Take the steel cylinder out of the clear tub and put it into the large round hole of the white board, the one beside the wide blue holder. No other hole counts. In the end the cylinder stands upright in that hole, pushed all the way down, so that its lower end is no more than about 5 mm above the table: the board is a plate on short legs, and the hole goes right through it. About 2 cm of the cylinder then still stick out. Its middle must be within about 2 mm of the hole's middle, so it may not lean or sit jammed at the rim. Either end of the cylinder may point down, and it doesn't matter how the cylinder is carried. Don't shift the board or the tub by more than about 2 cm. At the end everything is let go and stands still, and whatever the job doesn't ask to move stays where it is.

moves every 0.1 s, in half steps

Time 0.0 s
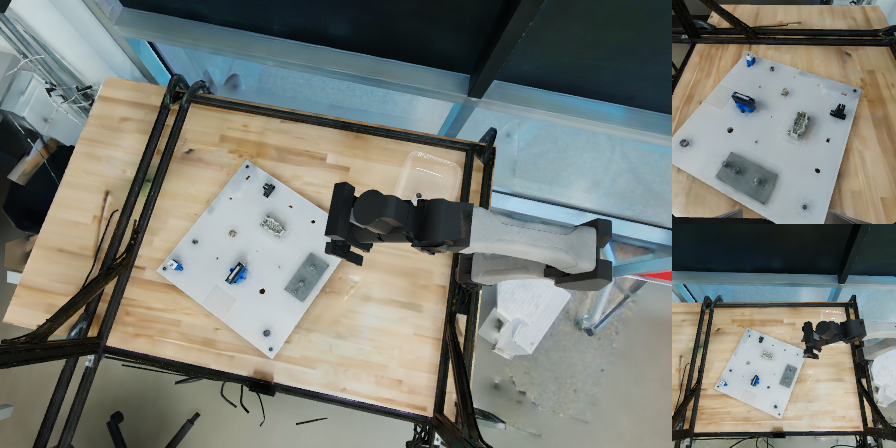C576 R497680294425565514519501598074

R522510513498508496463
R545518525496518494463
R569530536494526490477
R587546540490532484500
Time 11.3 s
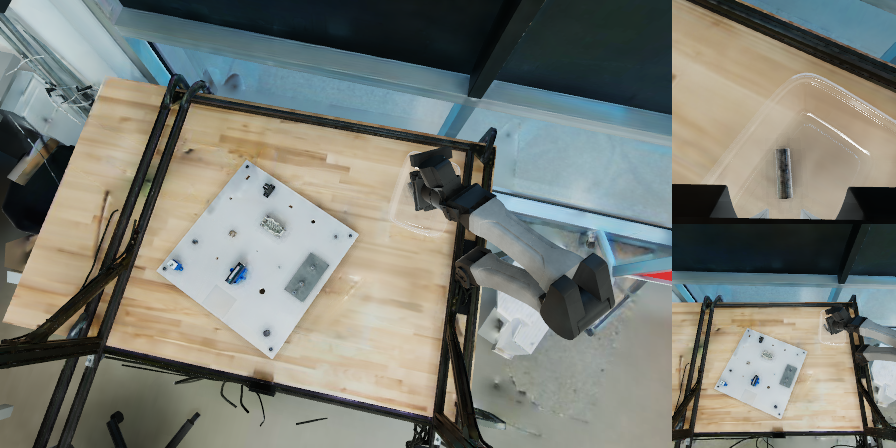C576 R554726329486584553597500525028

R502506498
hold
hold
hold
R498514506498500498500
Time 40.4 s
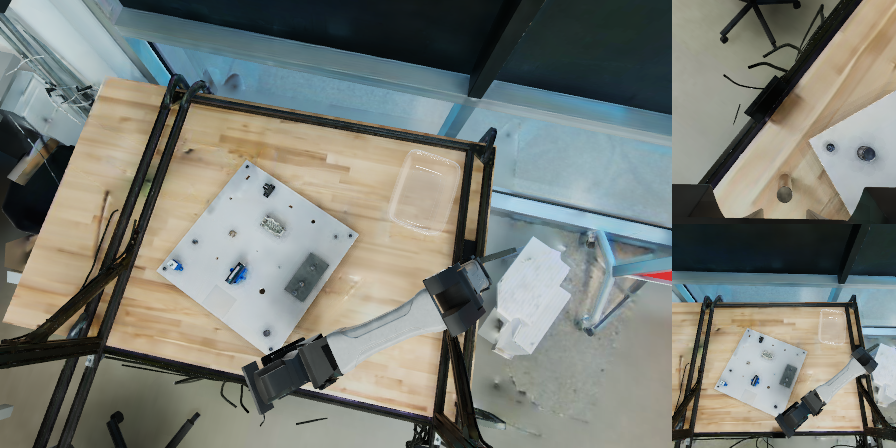C576 R474719227460590482458500591037

R494524496
R492532496
R492526496
R492522496
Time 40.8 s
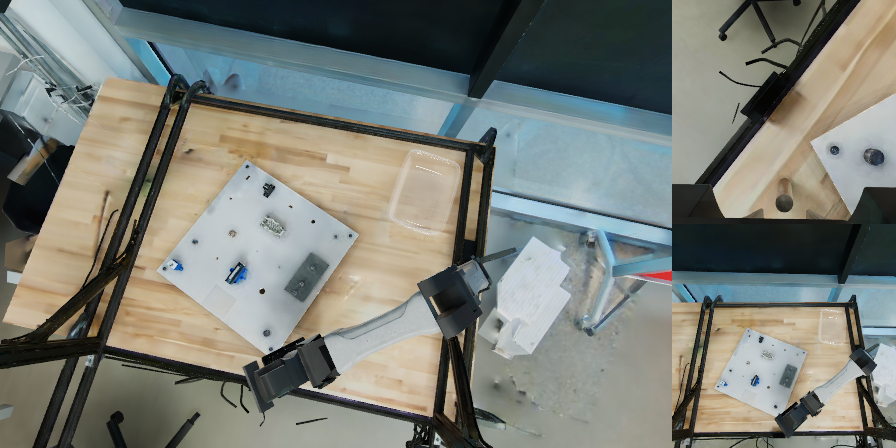C576 R474723227461590482458500591037

R492518496
R492516496
R492520496
R494518496
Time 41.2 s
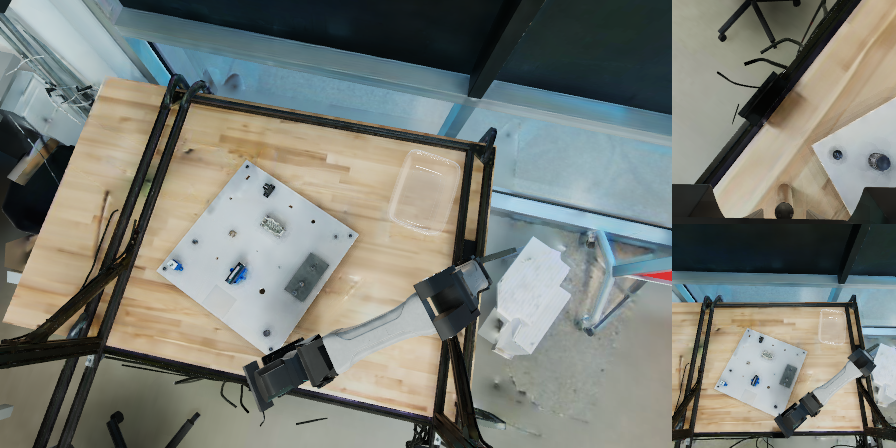C576 R473726227461590482458500591037

R494516496
R494516498
R494512498
R496508498
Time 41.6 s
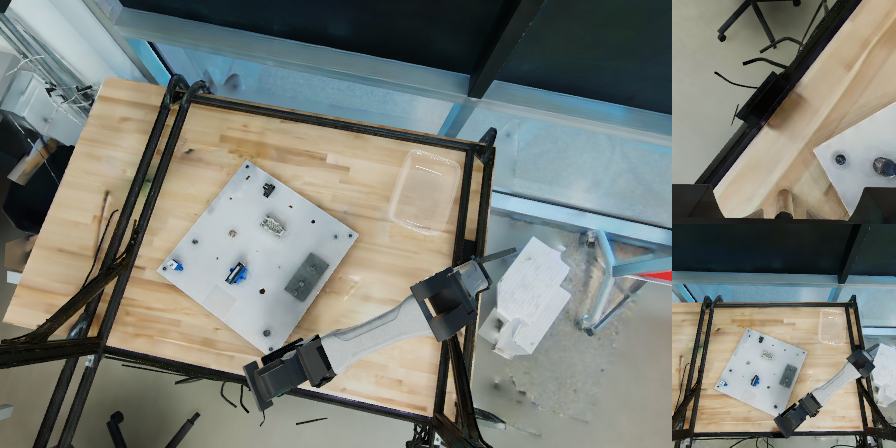C576 R472728226460590482458500591037

R498506498
hold
hold
hold
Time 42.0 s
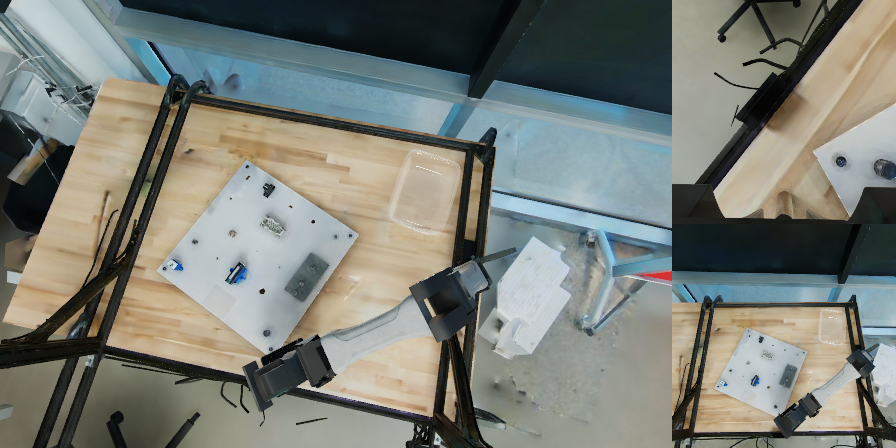C576 R472728226460590482458500591037

hold
hold
hold
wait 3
R500502500
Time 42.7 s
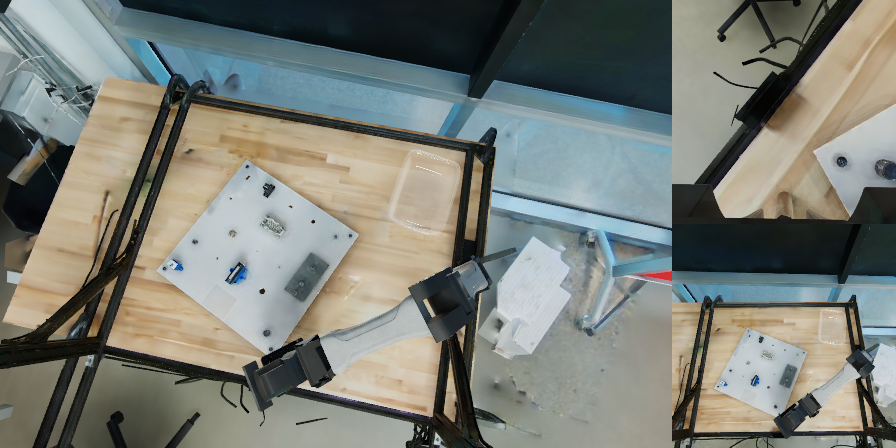C576 R472728226460590482458500591037

R500500500498500500463
R500502500500500500463
R500500500500500500477
R500500498500500500488
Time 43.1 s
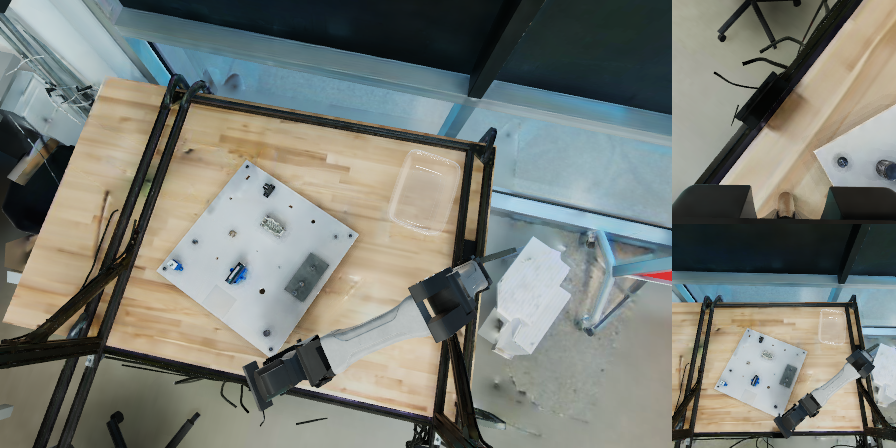C576 R472728226460590482458500591013

R500500500500500500488
R500500500500500500488
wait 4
R500476500502504500490
R500454502506508500490
R498420504510514502490
R494388502512518506490
R486380518512520508490
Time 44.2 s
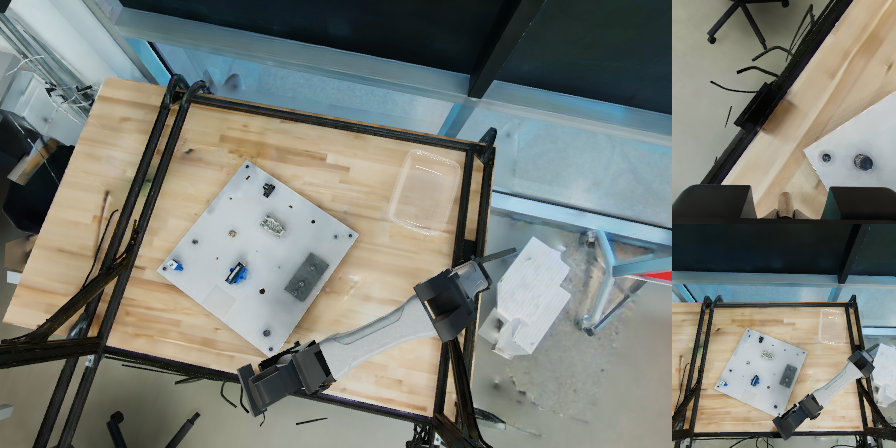C576 R470718226458590488463495593013

R483388540514522504490
R480428569518522498490
R476464589520522496490
R486490586518518492490
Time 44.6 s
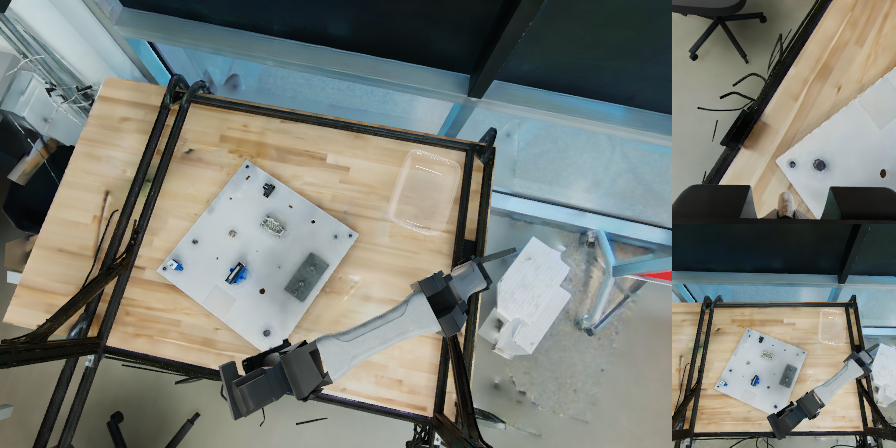C576 R464707233453588497472489595013

R484498588518518494490
R474490581516514498490
R472480565512510504490
R464476569512510506490
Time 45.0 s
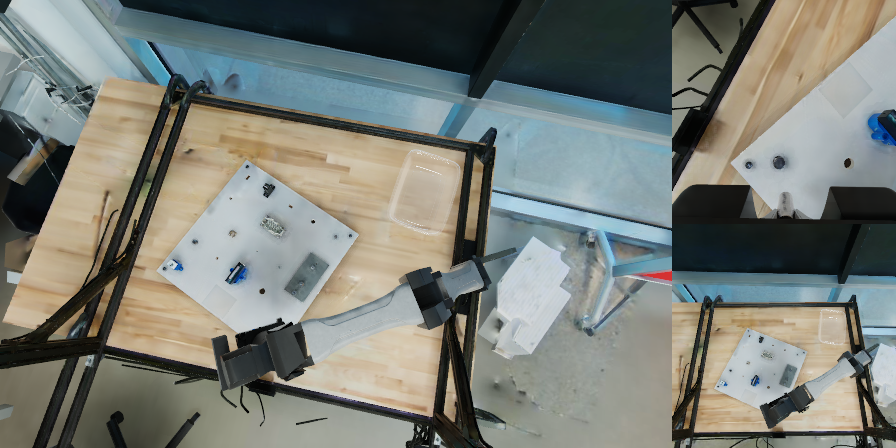C576 R460709244456590507480483596013

R462476577512512506490
R464478567512510506490
R470488565512510504490
R477494559512508502490
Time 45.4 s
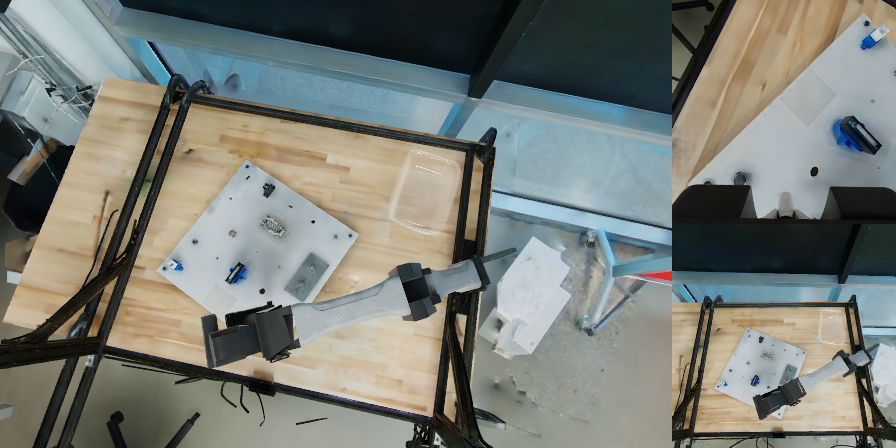C576 R454709254455588514487478597013

R479494551510506502490
R481494544510504502490
R483488536508504504490
R487486530506502504490
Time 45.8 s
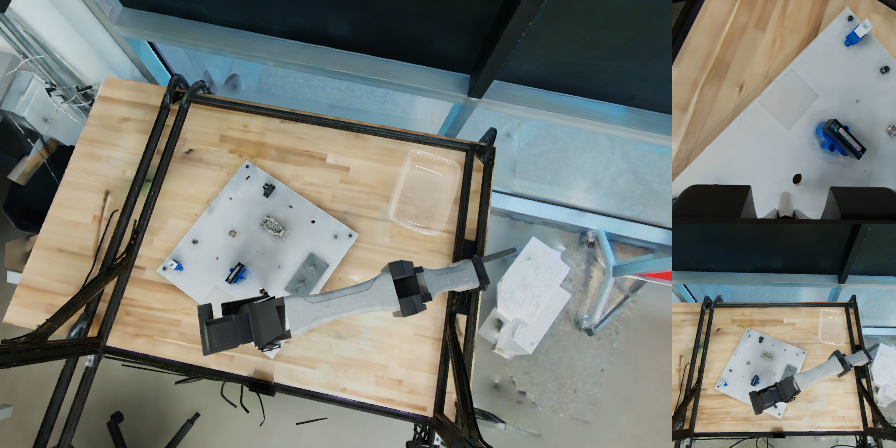C576 R451711260456588519490475596013

R489488524506502504490
R489488522504502504490
R488492520504502506490
R487492522504502506490
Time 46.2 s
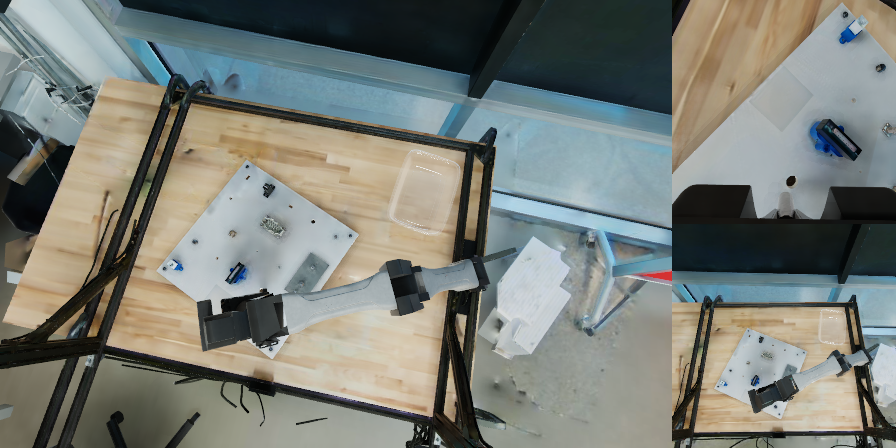C576 R451713262457588520491473596013

R485492522504504506490
R486488518504502506490
R488488514504502506490
R488484510502500506490
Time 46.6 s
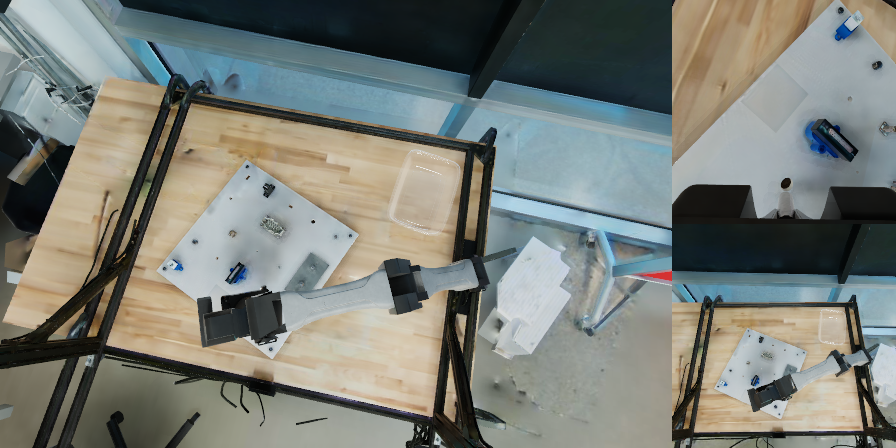C576 R450714263457588522492472596013

R488482508502500508490
R490482508502500506490
R490482508502500506490
R492484506
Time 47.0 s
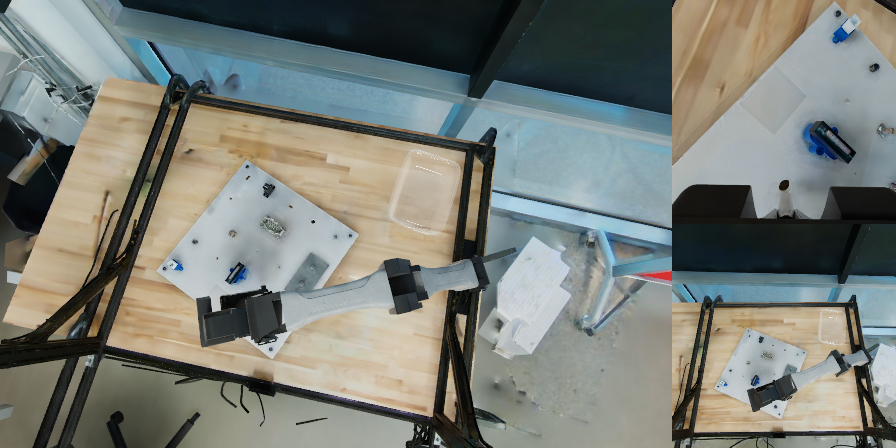C576 R450713264456587523492471595013

R494484506
R496488504
R500494502
R500496500
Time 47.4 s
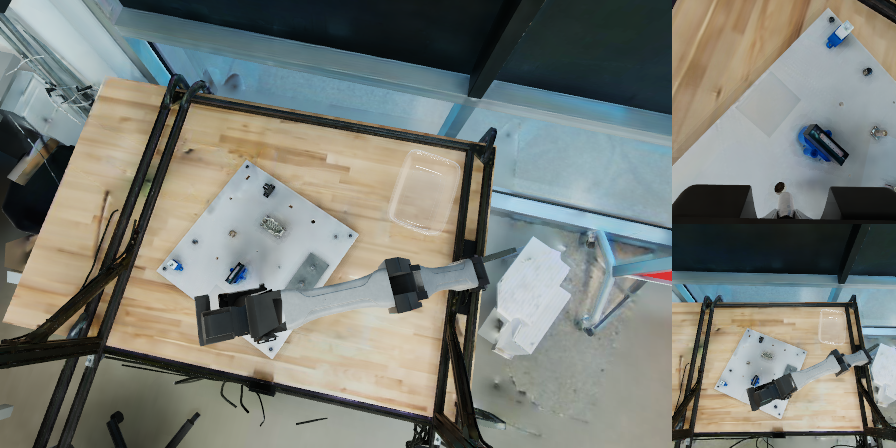C576 R449712265455586523493471595013

R500496498
R500496498
hold
hold
R504502498
R504502498
R504502498
R504502500
R504502498
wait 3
R504516506
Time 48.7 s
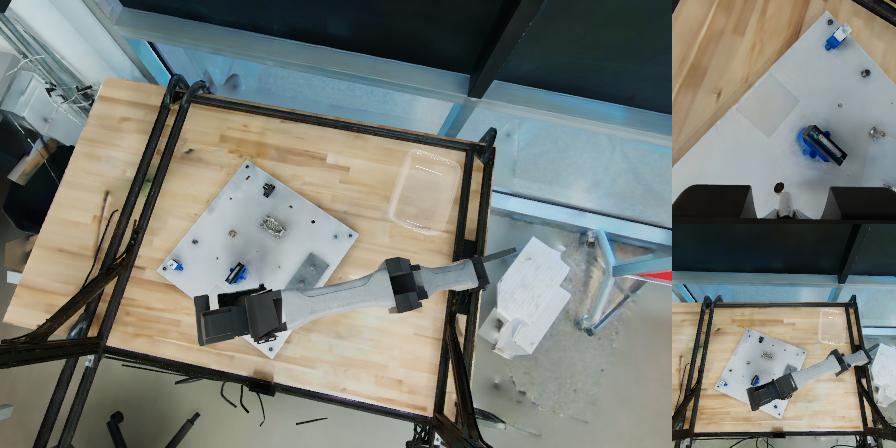C576 R449712265455586523493471595013

R506526512
R506526514
R494506512498500508490
R480482506496500516490
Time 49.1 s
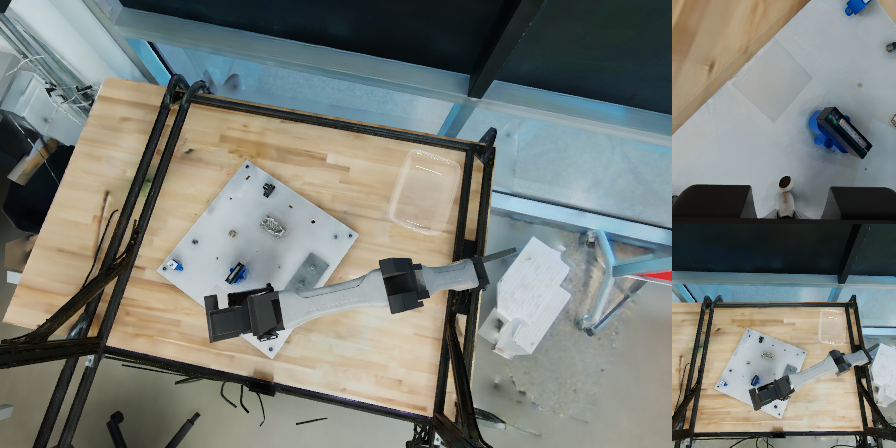C576 R452721266461589524491470595013

R476476505496500518490
R482482502496500514490
R486486502496498512490
R490492502496498510490
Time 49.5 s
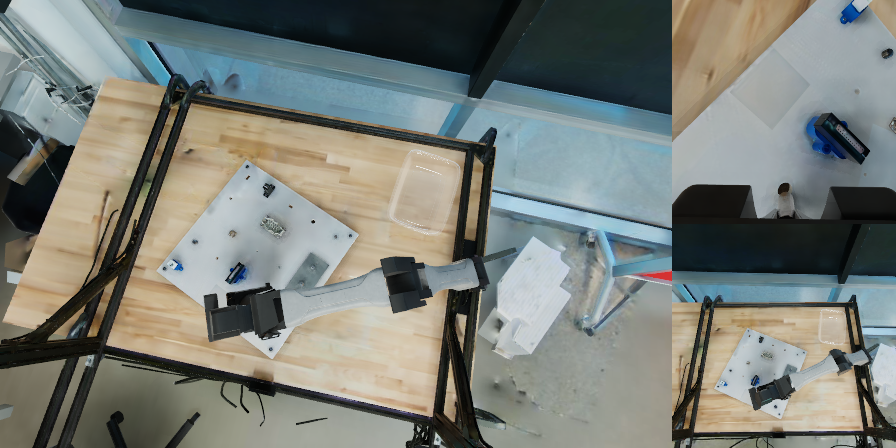C576 R451721266458588524492470595013

R490492502496500510490
R488494502496500508490
R490494502498500508490
R490494502498500508490
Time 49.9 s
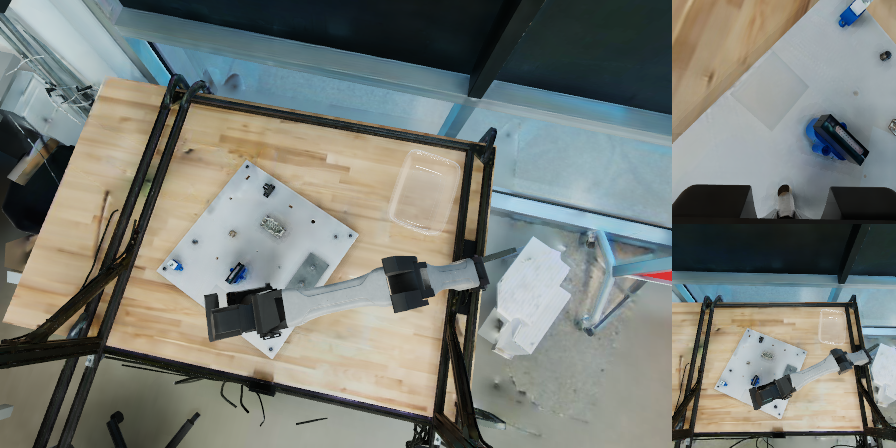C576 R451721266457587524492470595013

R492494502498500506490
R492494502
R492494502
R496494502
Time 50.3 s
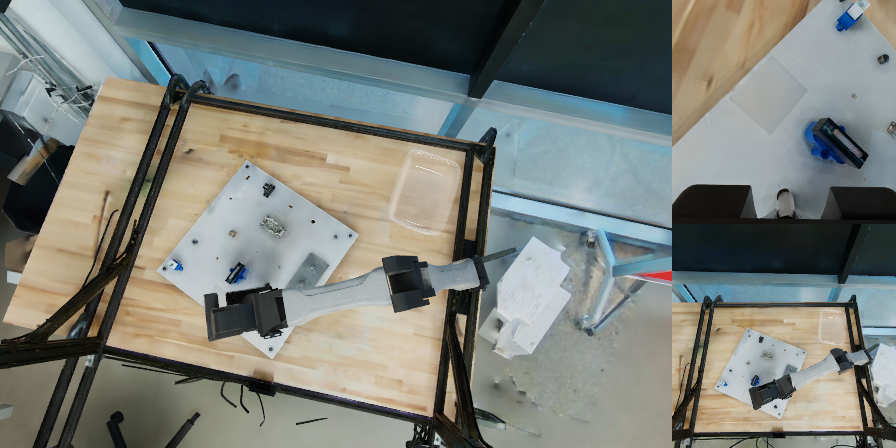C576 R450721266455586524493470595013

R500494502
R502492500
R502492500
R502496500
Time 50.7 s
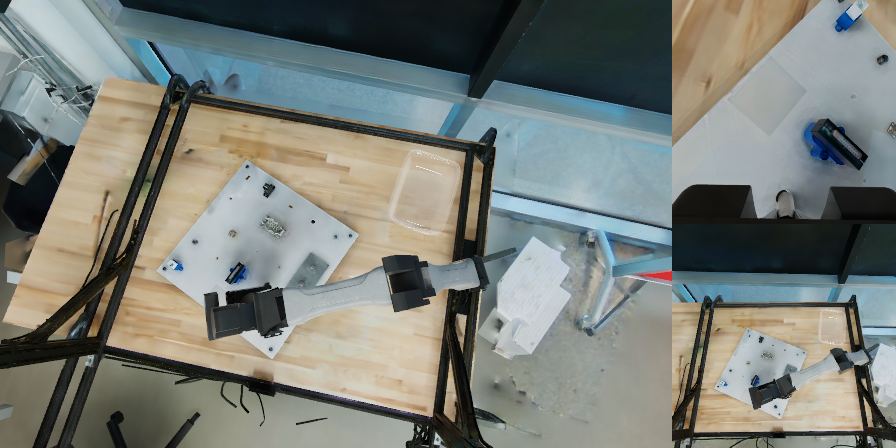C576 R450721266455586524493470595013

R502498500
R502502498
R500506498
R500506498
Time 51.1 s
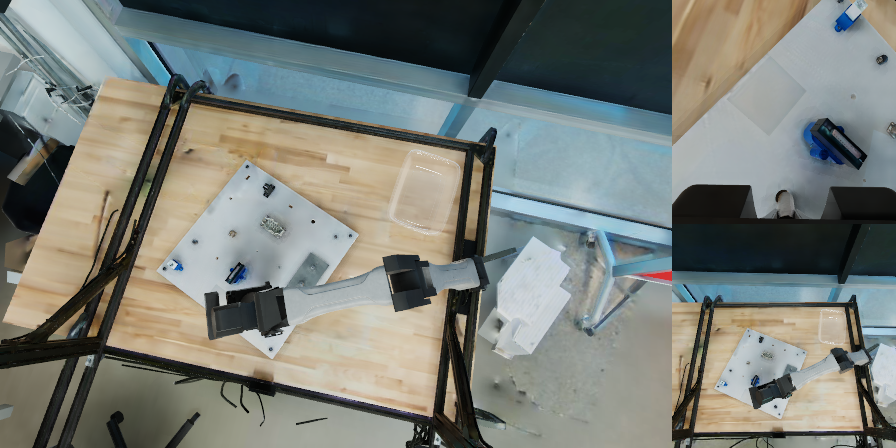C576 R450721267455586523493470595013

R500506498
R500506498
R500506498
R500506498
R500506498
R500506498
R500506498
R500506498
R500506498
R500504498
R500504498
R500504498
R500504498
R500504498
R502504498
R502504498
R502504500
R502504500
R502504500
hold
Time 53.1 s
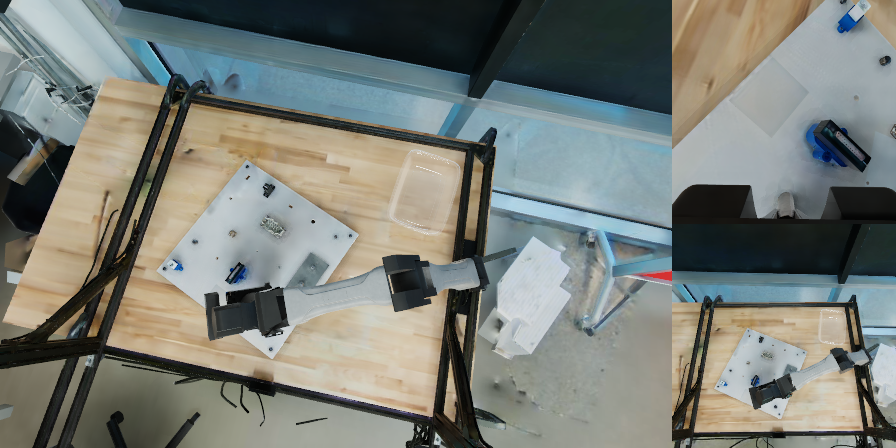C576 R449722266454586522493471596013

hold
R502498504
R502498502
R502498502
R502500498
R502502492
R502502488
R502502490
R502502492
R502504492
R502506492498502498490
R502508494496502498490
R502508496488502498490
R502510500480502496490
R502510500472500497490
R502510498466500497490
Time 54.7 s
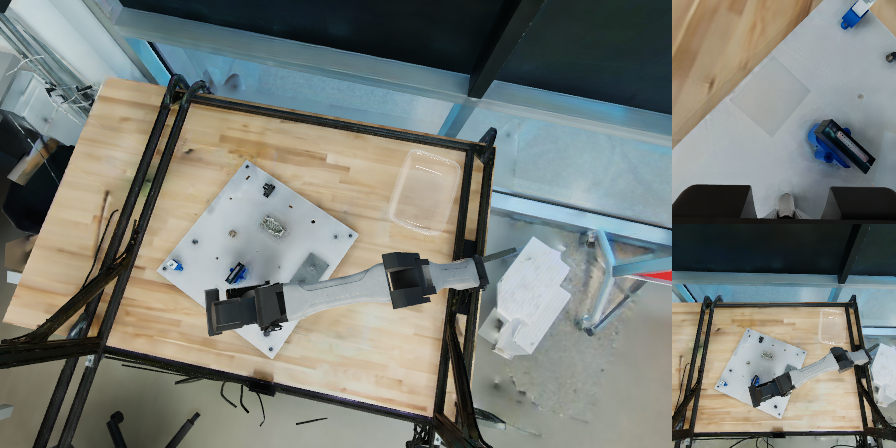C576 R449723267455588517493477597013

R502508500466500497490
R502508500466500497490
R502508502468500497490
R502510504470500499490
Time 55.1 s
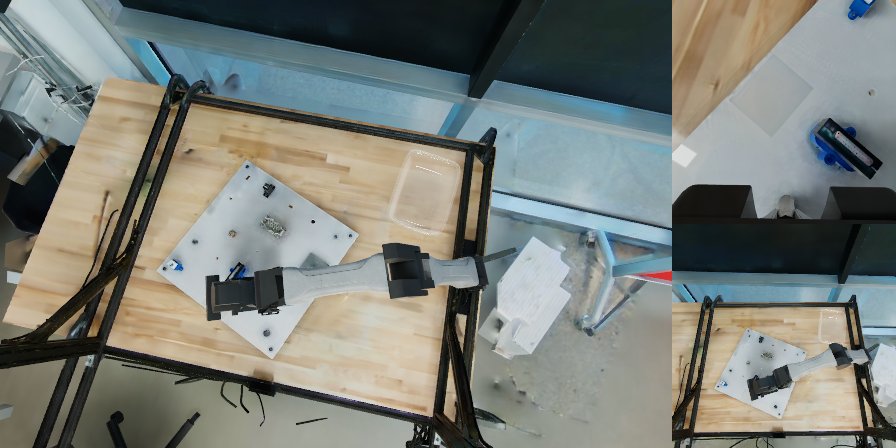C576 R449724268456590504492492599013

R502514502478500499490
R502514502486502500490
R502506500492502500490
R502504502
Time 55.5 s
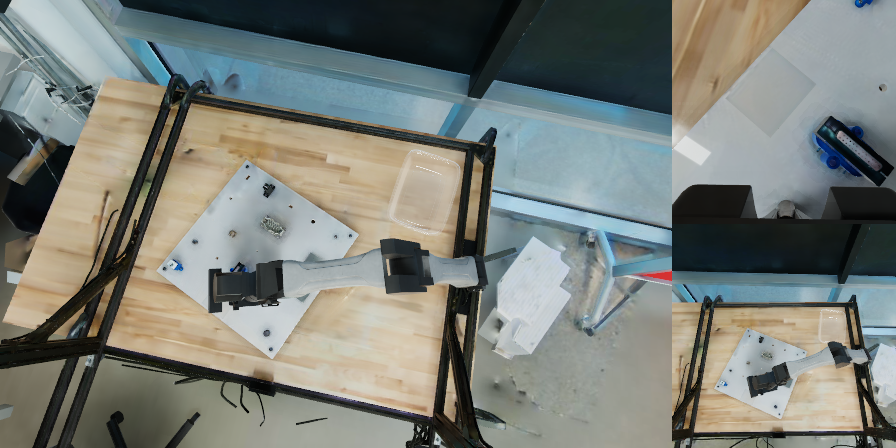C576 R449727268457590498492498600013

R502500504
R502504504
R502508504
R502508504
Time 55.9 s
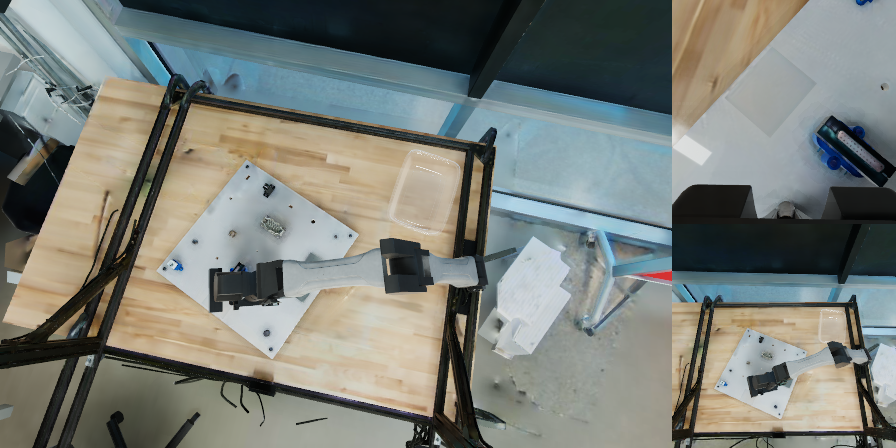C576 R449728268457590498492499600013

R502510504
R502510504
R502510504
R502510504
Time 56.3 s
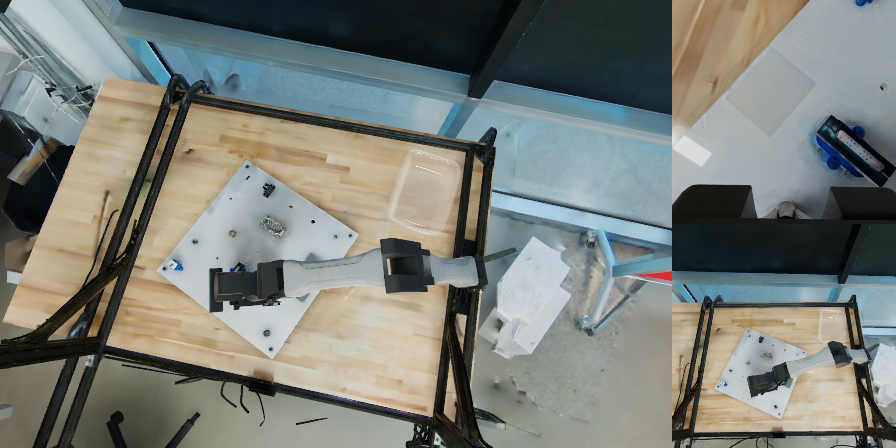C576 R449728268456590498492499600013

R502510504
R502510504
R502510504
R502510504
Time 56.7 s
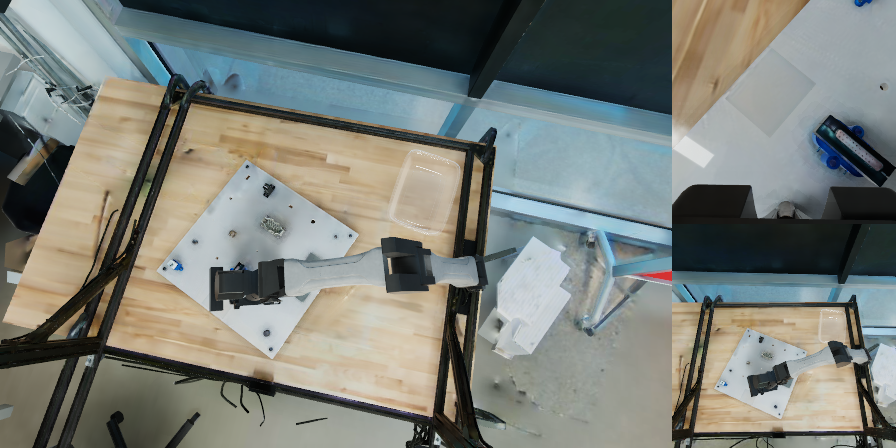C576 R449728268456590497492500600013

R502510504
R502510504
R502504504500502498514
R502500504500502498512
R502500504500502498521
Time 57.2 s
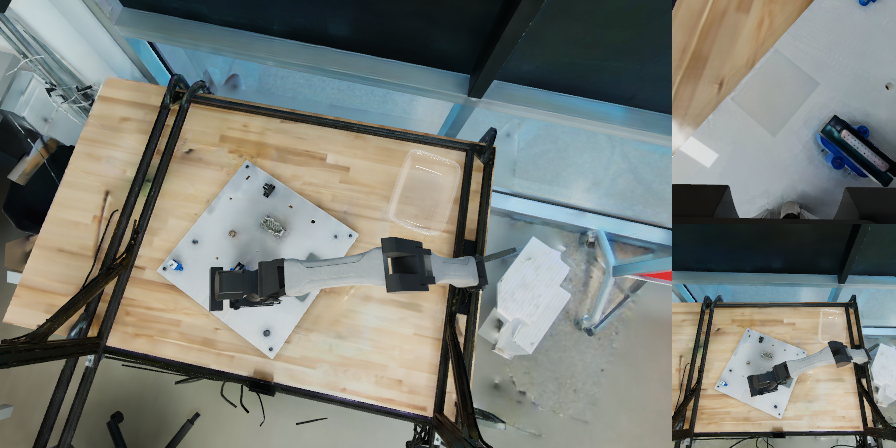C576 R449727267456590494492502600027

R502500510504502498508
R520470512506502498507
R540440517508502500500
R558410519508502498500
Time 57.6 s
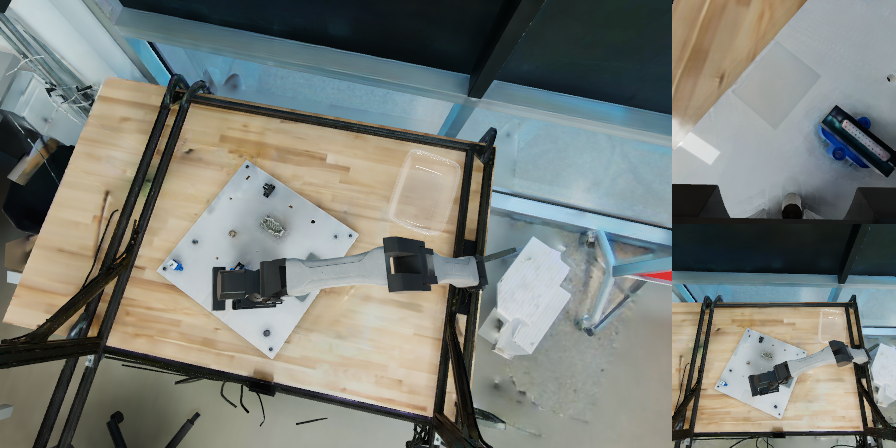C576 R453727267459591494493503600033

R564380516506502502500
R536390511504500508500
R522424507504500508500
R512466506
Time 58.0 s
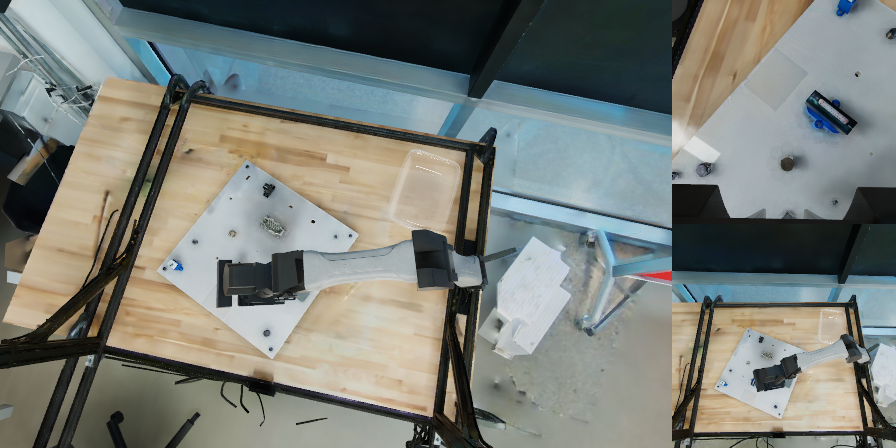C576 R458713268455589495493502600033

R510492504
R510492504
R506488504
R502488504
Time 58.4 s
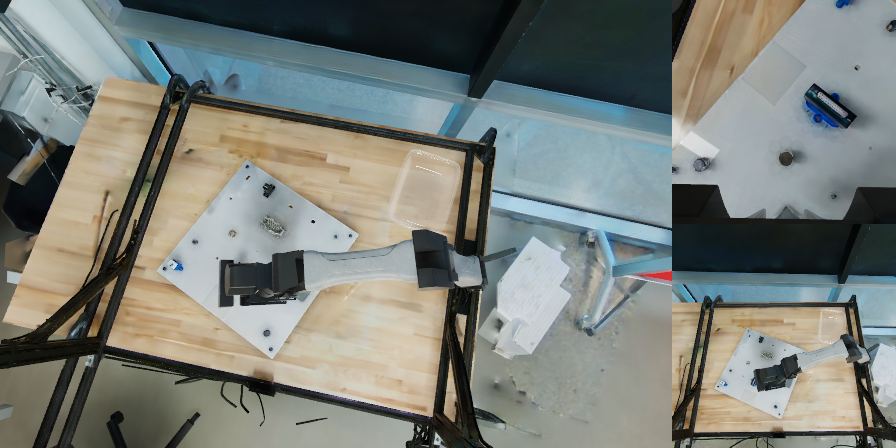C576 R460714269457590496494501600033

R500486502
R498486500
R496486498
R494486496
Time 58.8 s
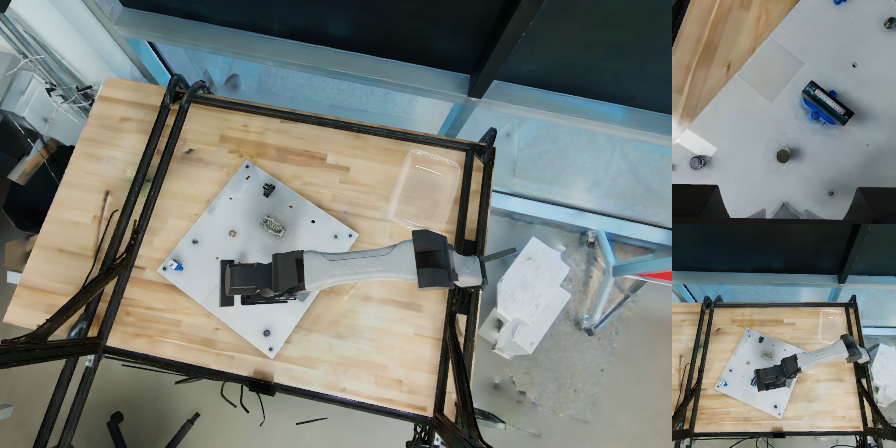C576 R460714269458591497494500600033

R494486498
R494486498
R494486498
R496490498
R498494500
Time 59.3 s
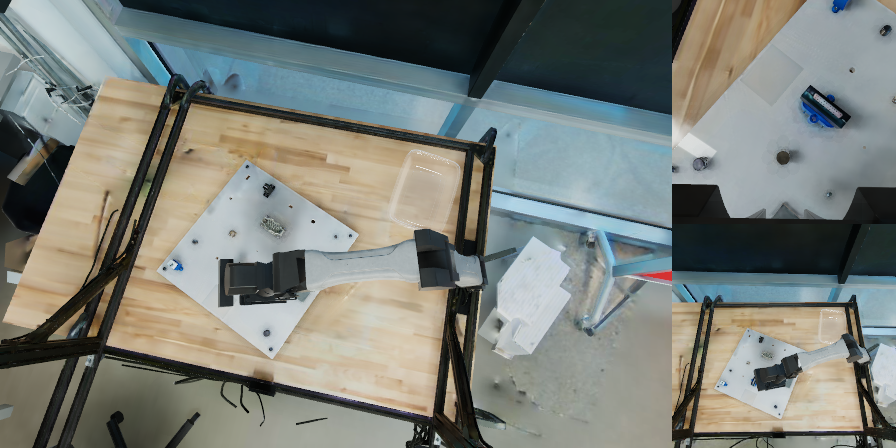C576 R459712269456590497494500600033

hold
R500504498
R500504498
R500504500
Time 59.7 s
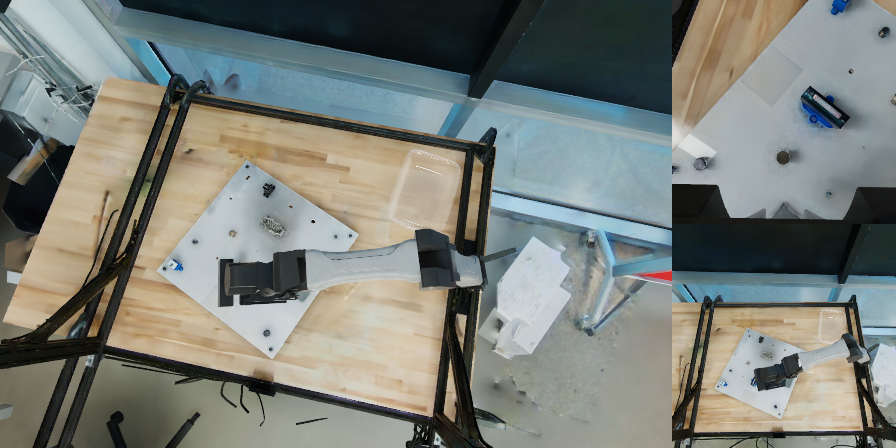C576 R459712269456590497494500600033

R500504500
R500504500
R500504498
R500504498
